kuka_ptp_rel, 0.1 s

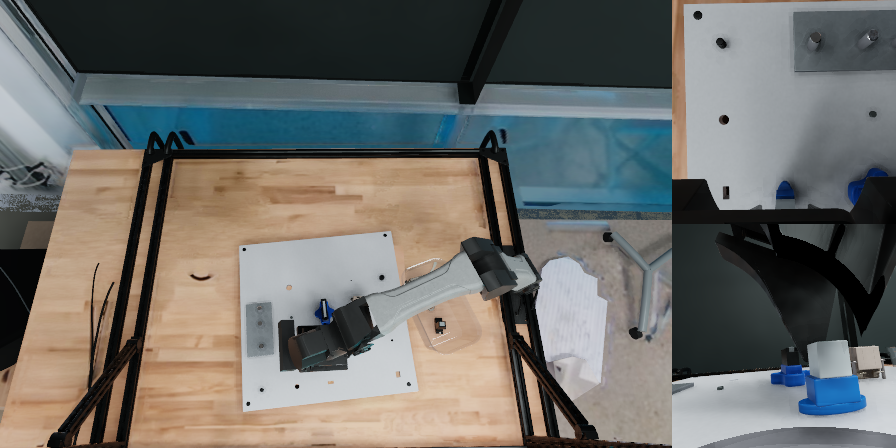R joints 22 128 113 -56 6 16, 444 175 65, 34 3 -94, 10 -100 0, 39. Camera 446 312 1061, -1 -41 -91, -100 0 1

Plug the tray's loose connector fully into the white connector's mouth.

PTP_REL {A1 -0.31, A2 -2.23, A3 -1.68, A4 -0.69, A5 -0.23, A6 -0.71}
GRIP(42.1)
